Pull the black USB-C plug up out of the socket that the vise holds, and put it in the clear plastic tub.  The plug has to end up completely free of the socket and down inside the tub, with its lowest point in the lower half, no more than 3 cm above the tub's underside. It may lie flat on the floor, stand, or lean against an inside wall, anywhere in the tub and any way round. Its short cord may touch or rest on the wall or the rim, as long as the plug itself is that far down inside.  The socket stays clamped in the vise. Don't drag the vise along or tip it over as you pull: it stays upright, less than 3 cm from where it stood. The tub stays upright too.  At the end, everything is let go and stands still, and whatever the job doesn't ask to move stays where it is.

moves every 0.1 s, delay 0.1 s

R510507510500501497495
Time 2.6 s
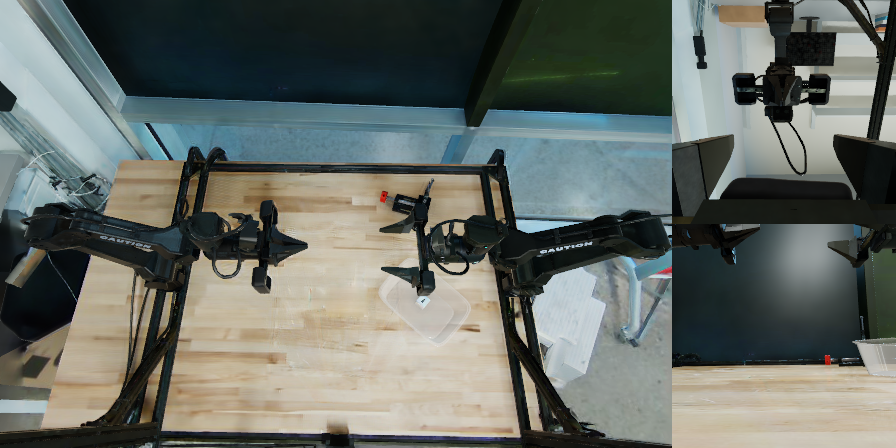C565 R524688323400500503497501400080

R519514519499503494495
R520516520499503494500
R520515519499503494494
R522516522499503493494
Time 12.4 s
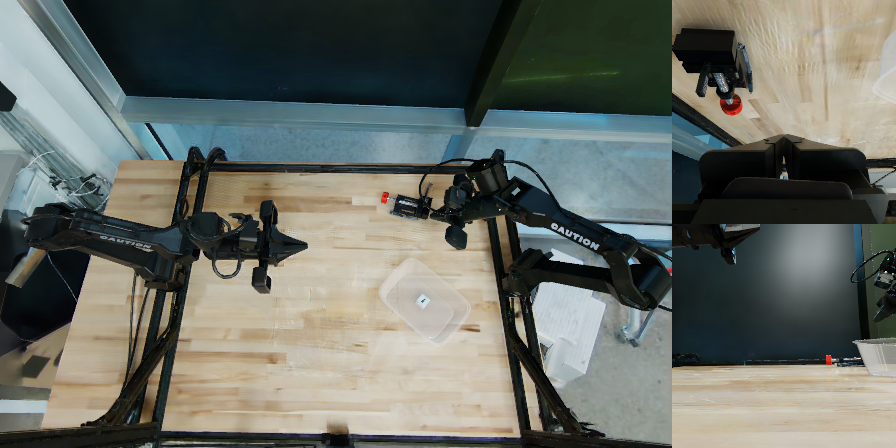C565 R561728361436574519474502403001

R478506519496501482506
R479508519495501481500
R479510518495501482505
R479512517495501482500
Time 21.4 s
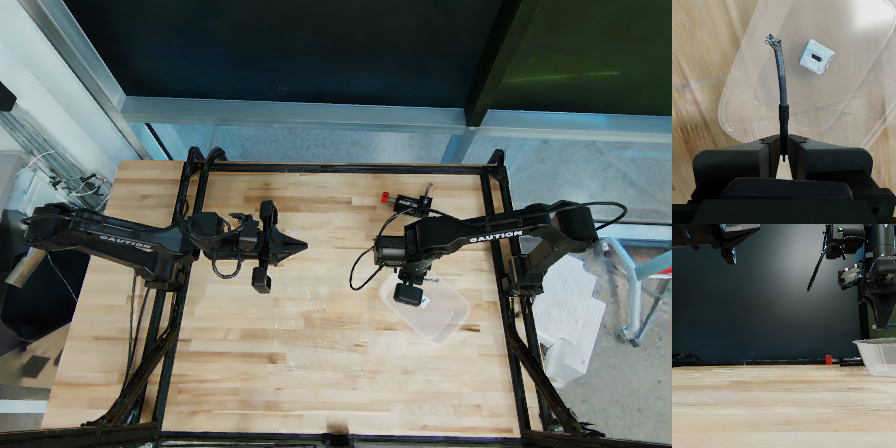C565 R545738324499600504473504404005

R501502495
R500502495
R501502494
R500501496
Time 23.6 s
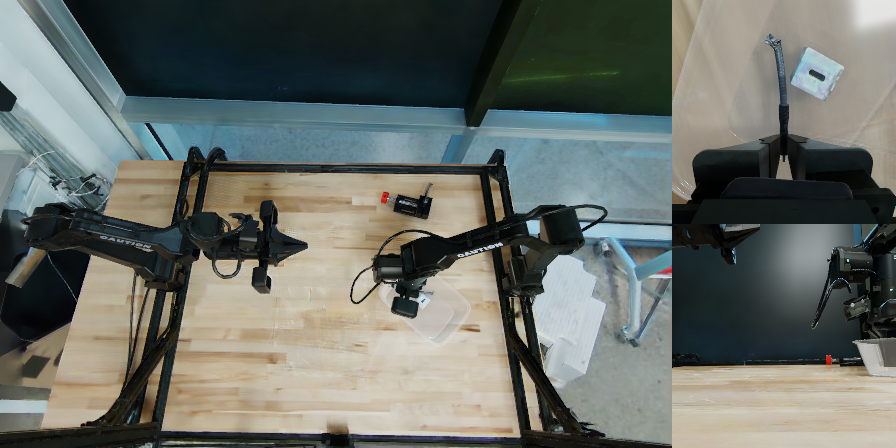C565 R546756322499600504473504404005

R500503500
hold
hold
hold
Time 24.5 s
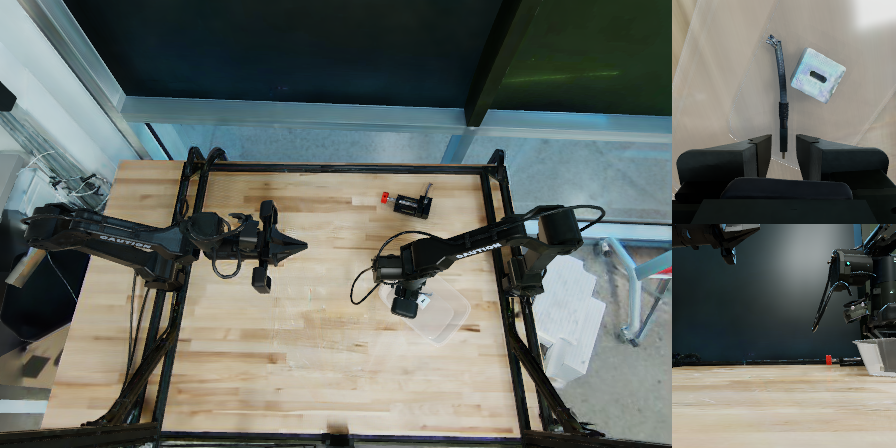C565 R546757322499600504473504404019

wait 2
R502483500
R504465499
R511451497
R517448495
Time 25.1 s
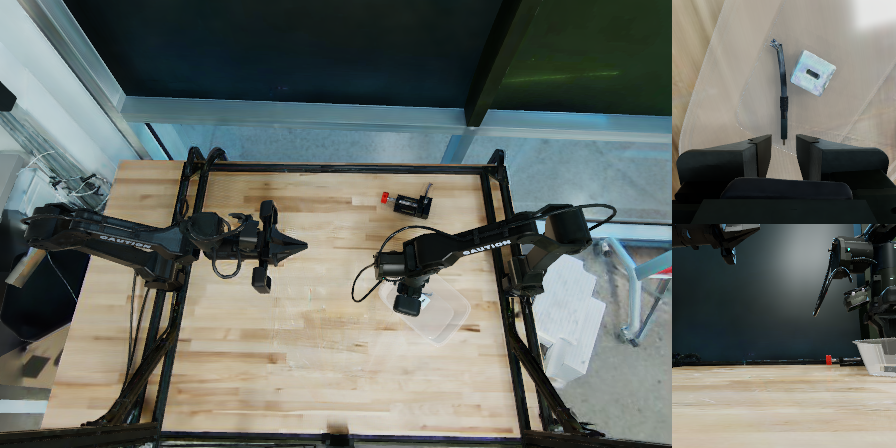C565 R547748321499600504473504404019

R528453492
R538460490
R526478493
R509493498
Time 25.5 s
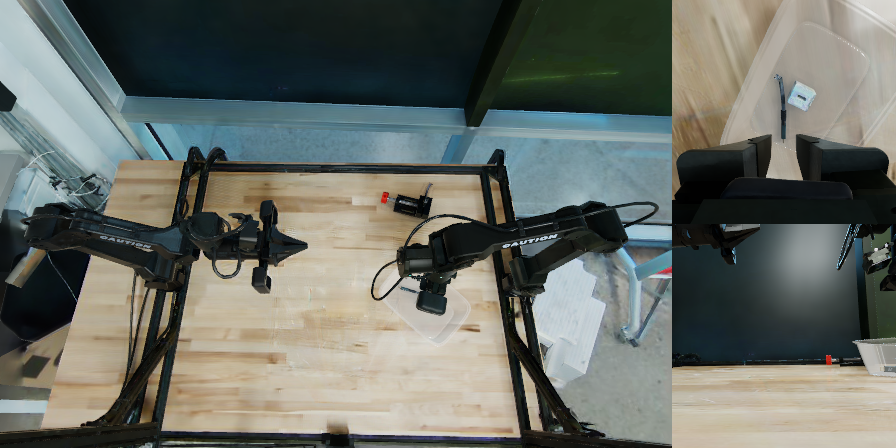C565 R558731318499600504473504404019

hold
hold
hold
hold
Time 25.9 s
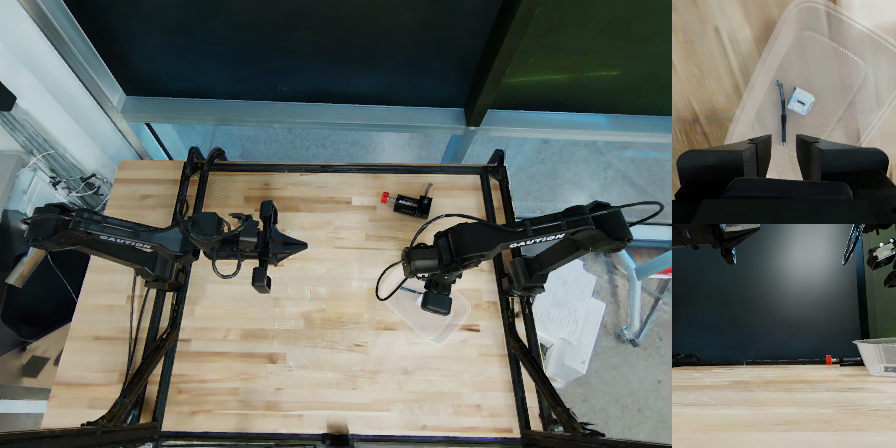C565 R559730318499600504473504404019

hold
hold
hold
hold
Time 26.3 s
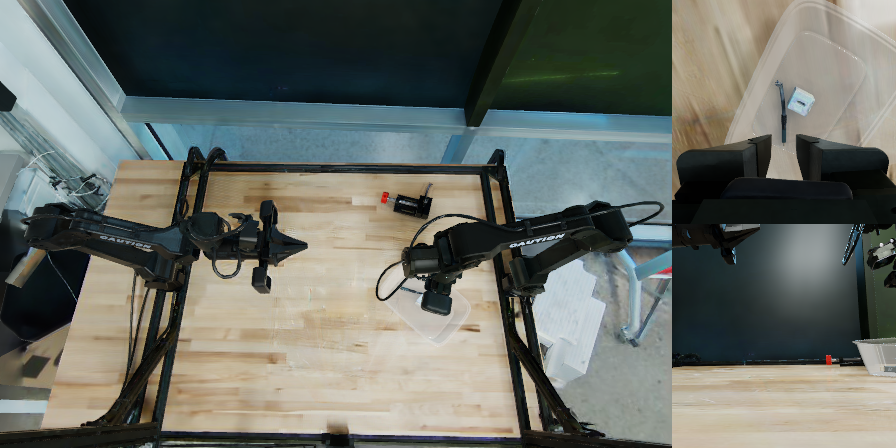C565 R559730318499600504473504404019

hold
hold
hold
hold
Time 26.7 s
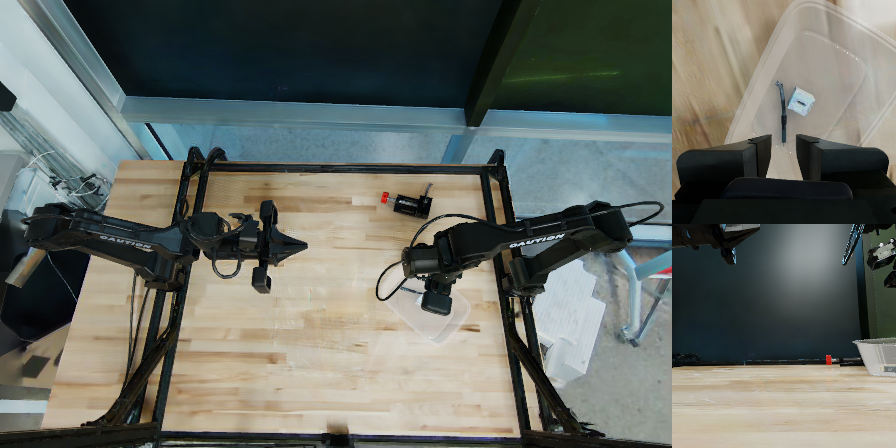C565 R559730318499600504473504404019

hold
hold
hold
hold
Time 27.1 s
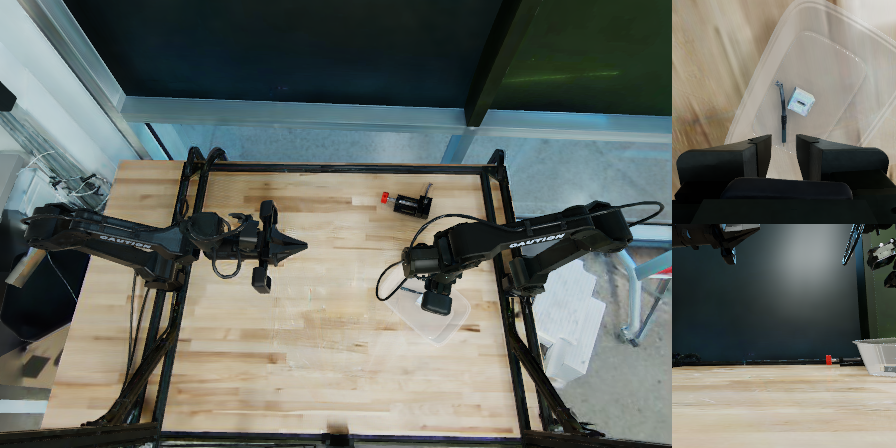C565 R559730318499600504473504404019

done
